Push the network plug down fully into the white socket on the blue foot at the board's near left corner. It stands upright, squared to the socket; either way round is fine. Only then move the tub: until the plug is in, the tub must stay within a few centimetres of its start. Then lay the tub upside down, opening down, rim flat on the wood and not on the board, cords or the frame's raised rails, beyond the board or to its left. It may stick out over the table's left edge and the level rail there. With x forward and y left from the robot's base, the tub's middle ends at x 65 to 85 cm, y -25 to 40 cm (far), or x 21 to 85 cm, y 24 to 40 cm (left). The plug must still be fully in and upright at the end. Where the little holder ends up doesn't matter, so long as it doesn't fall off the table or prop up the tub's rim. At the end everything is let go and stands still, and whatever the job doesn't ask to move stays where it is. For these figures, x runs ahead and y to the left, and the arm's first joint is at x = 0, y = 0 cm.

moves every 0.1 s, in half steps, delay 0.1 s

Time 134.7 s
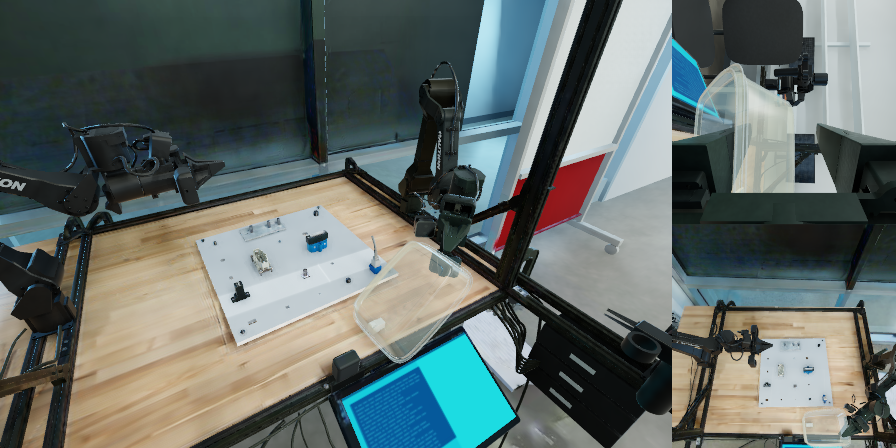C532 R553598369462509408496400491059

R538558503528470493518
R534560499531474493511
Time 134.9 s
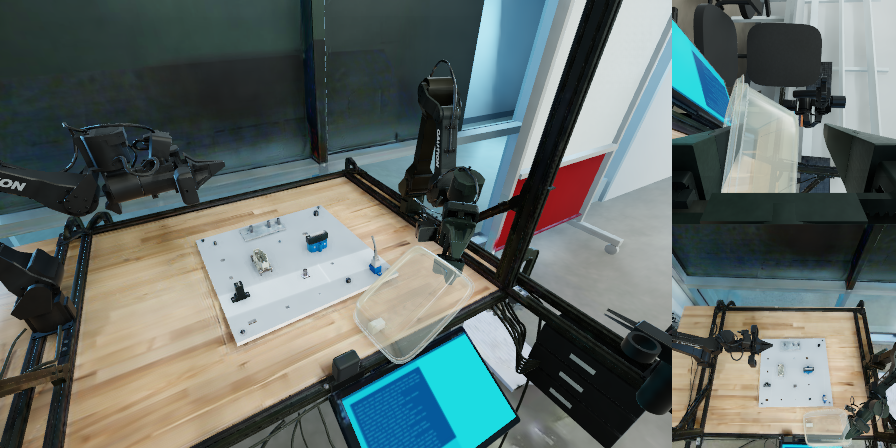C532 R557604370474519405495402482070

R528558499530480495507
R524556498525484496500
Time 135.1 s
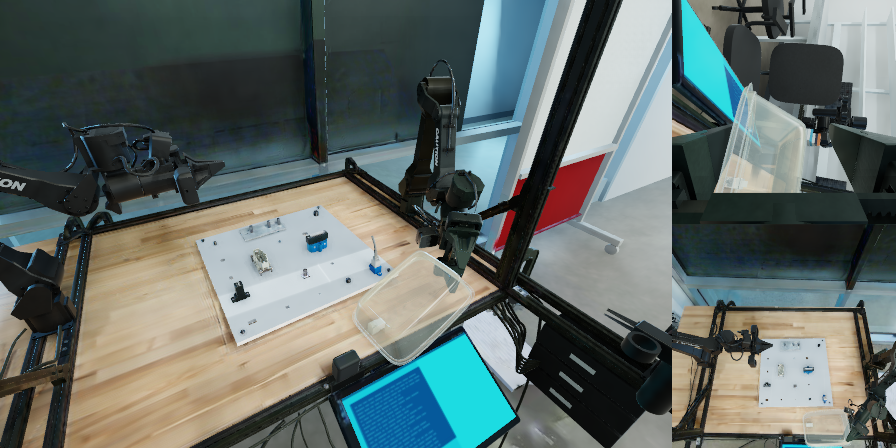C532 R560610370482530406494405471078

R520550496520486496500
R514542497515490498500
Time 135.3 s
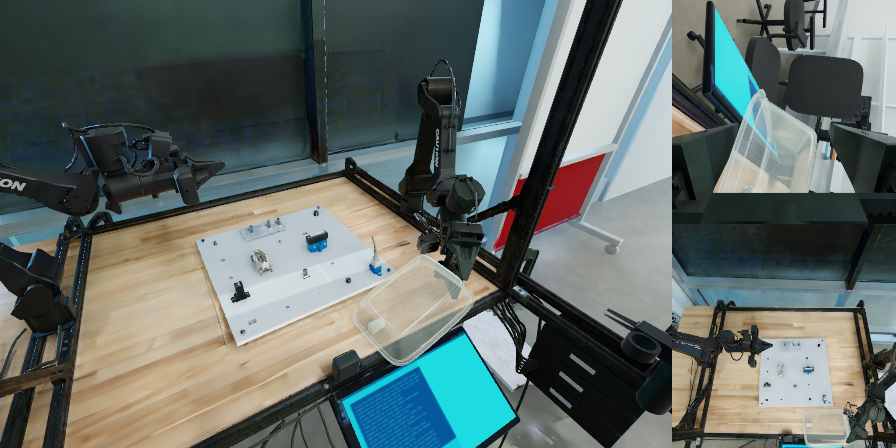C532 R562615371487538408494408462079

R514528500514490500500
R516520501514490500500
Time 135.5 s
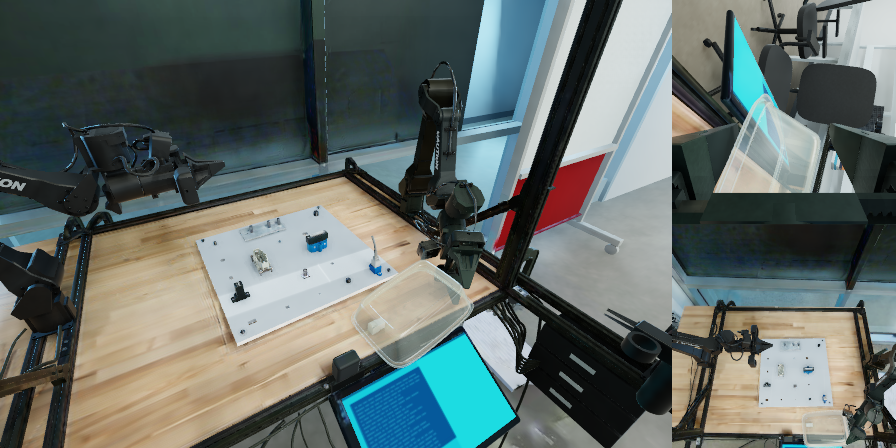C532 R564620371491544411495410456079

R516510504511490500500
R519508506508490500500
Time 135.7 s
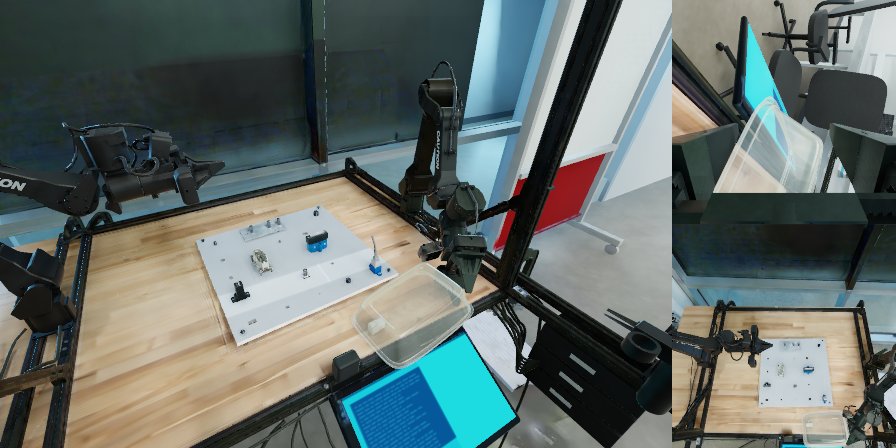C532 R565621371494547412496412453079

R517504508506490500500
R517502511503490500500
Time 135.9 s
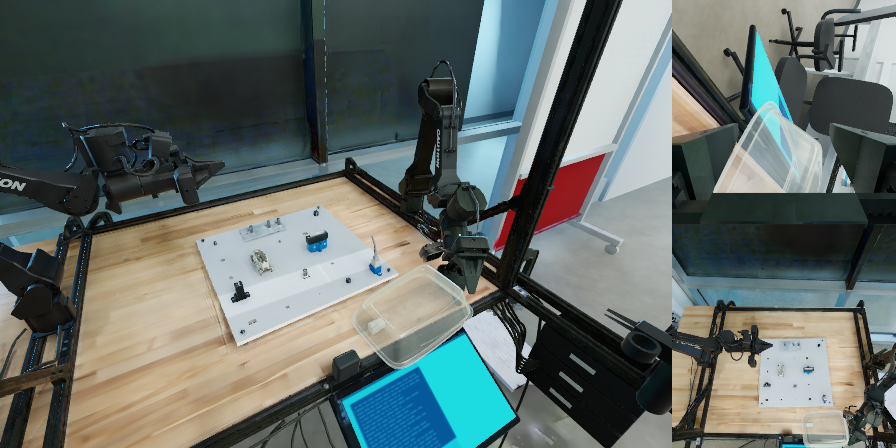C532 R567621372498550414498413450079

R517498514501490501500
R516494518501490501500
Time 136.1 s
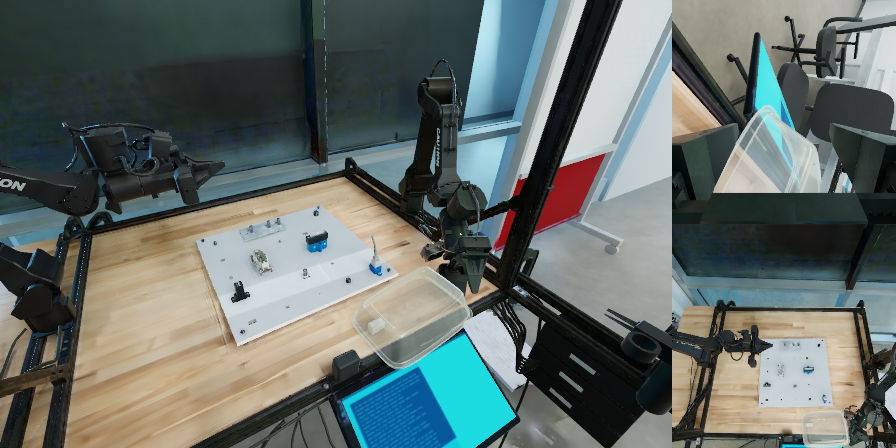C532 R569621373501551414500414449079

R505470524500494500500
R494450530
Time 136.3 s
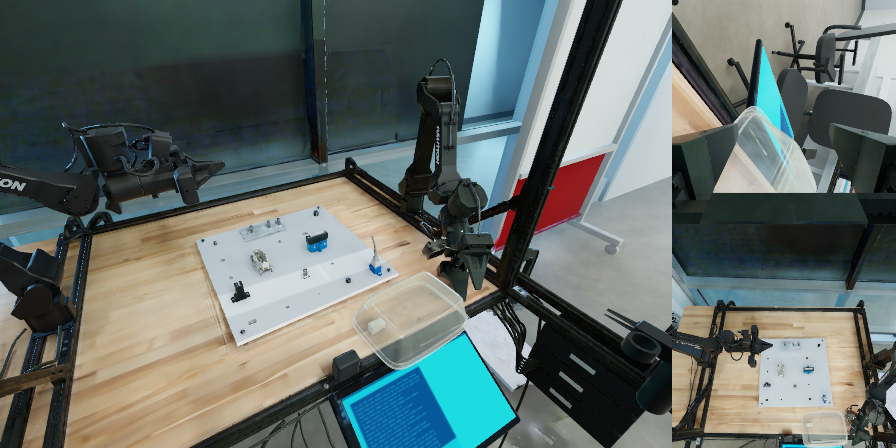C532 R570619375504551414501414449079

R483426527
R477410522
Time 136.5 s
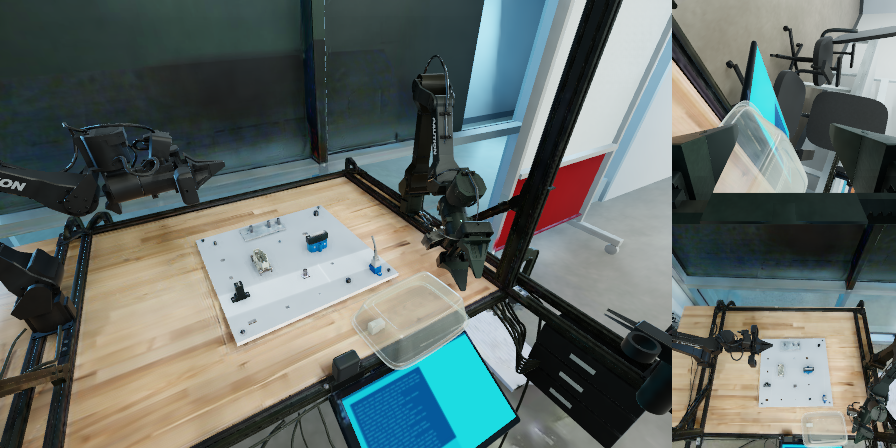C532 R569614377503550414501414450079

R486438509
R496480504
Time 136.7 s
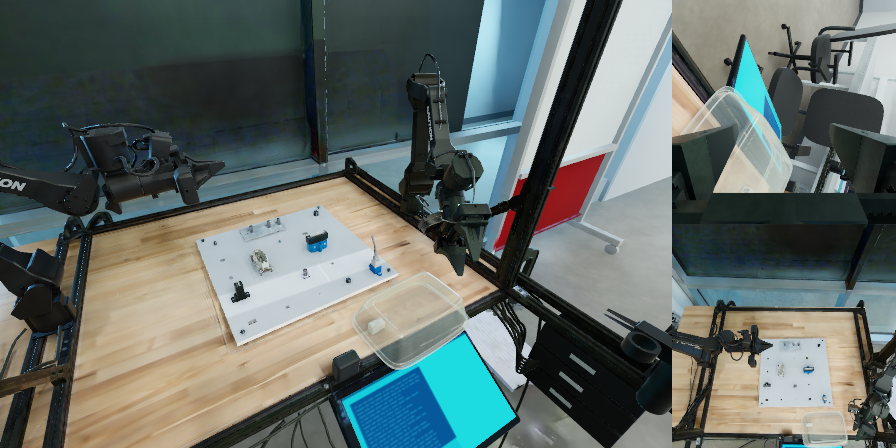C532 R566605379503551414501414449079

hold
hold
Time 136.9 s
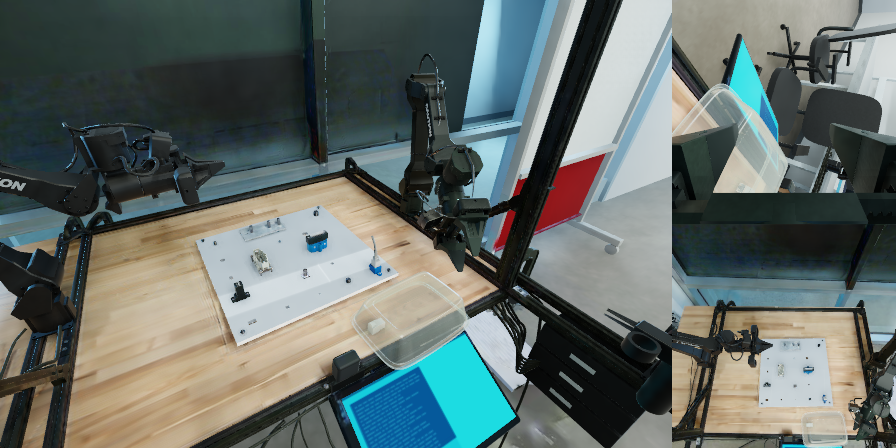C532 R566604379503550414501414450079

hold
hold
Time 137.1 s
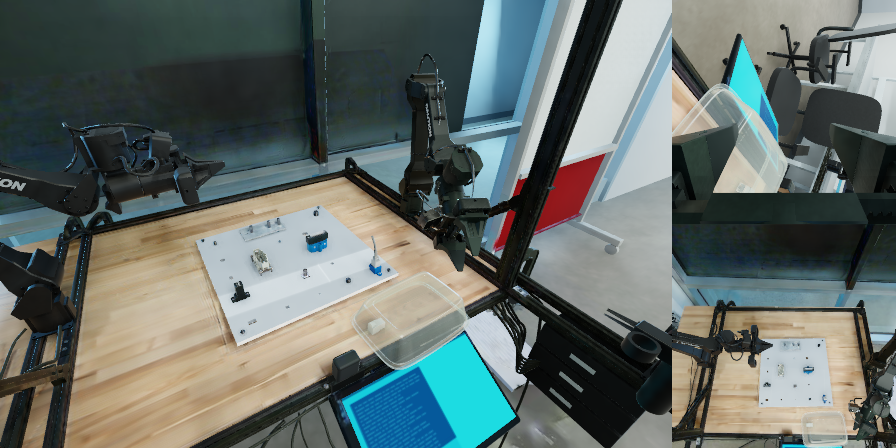C532 R566604379503550414501414450079

hold
hold
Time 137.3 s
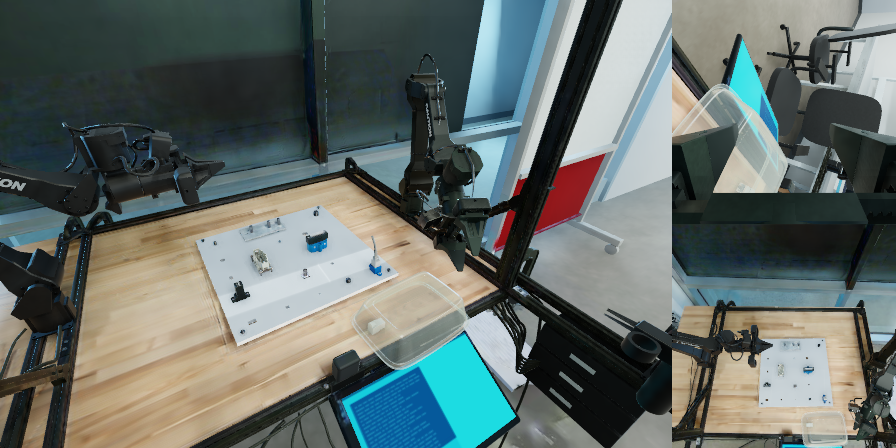C532 R567604379503551414501414449079

hold
hold
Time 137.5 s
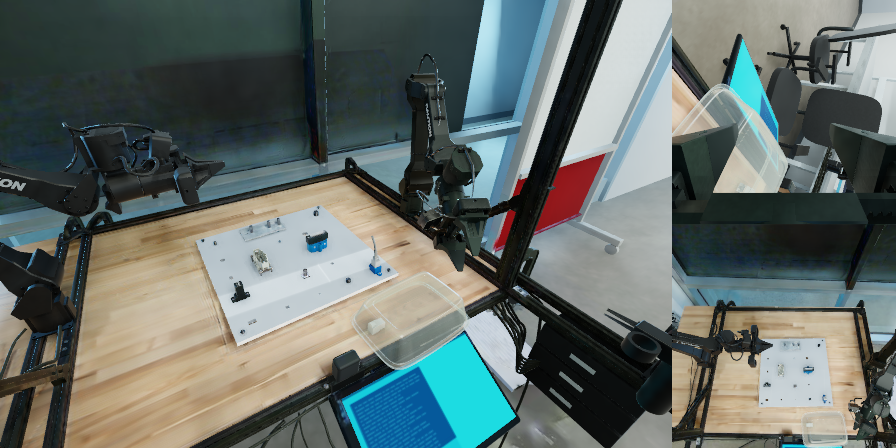C532 R567604379503551414501414449079

hold
hold
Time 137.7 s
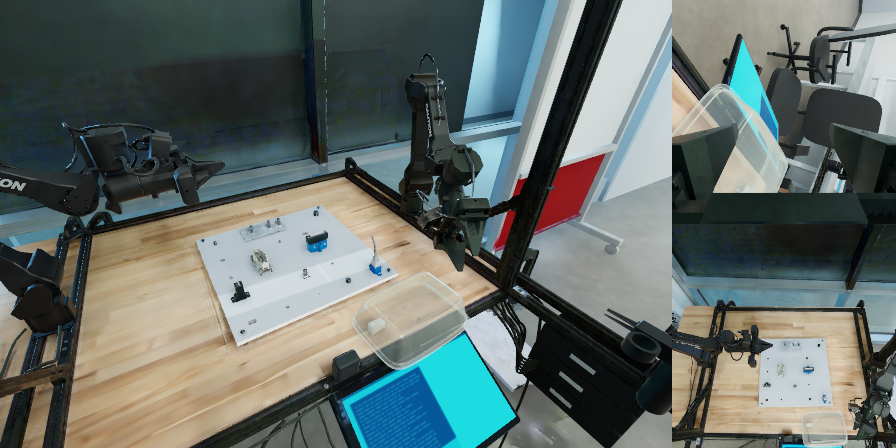C532 R567604379503551414501414449079

hold
hold
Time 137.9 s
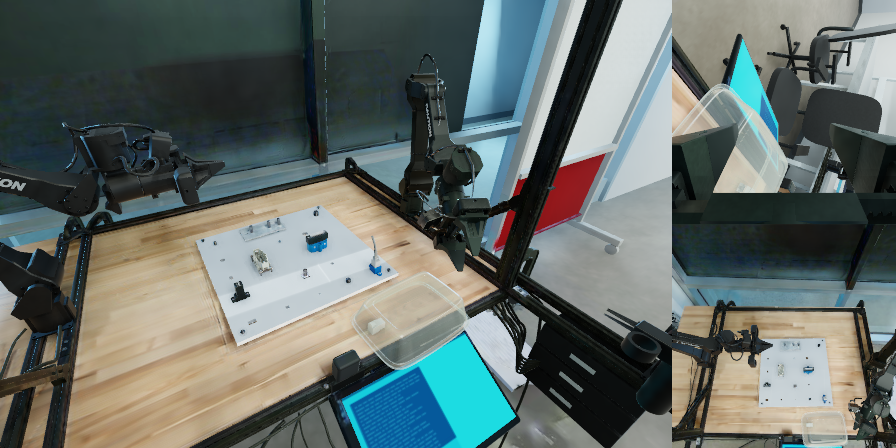C532 R567604379503551414501414449079

hold
hold
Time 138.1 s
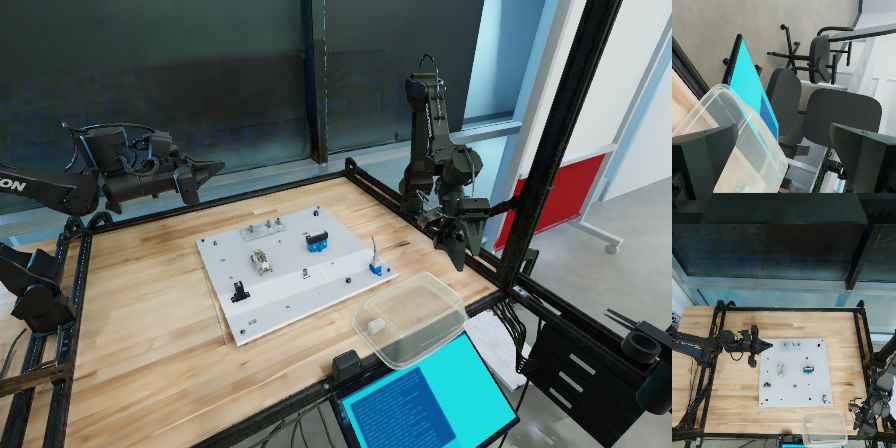C532 R567604379503551414501414449079

done
